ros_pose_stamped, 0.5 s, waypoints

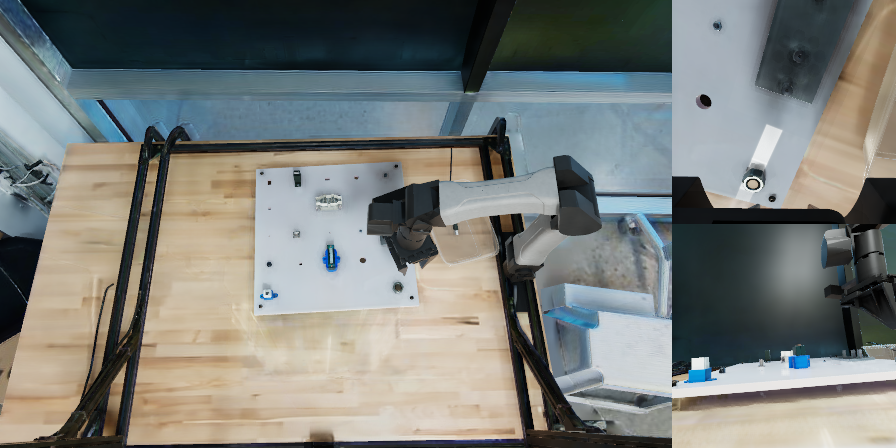R 258 18 97, 0 -1 -100, -93 -36 1, 41. Camera 423 319 1069, 0 -39 -92, -100 1 -1
pose: {position: {x: 0.2581, y: 0.0185, z: 0.0967}, orientation: {x: 0.823, y: -0.567, z: 0.003, w: 0.005}}
gripper: {position: 0.0407}

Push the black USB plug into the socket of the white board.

pose: {position: {x: 0.1332, y: -0.1100, z: 0.0825}, orientation: {x: 0.789, y: -0.614, z: -0.010, w: 0.000}}
gripper: {position: 0.0350}
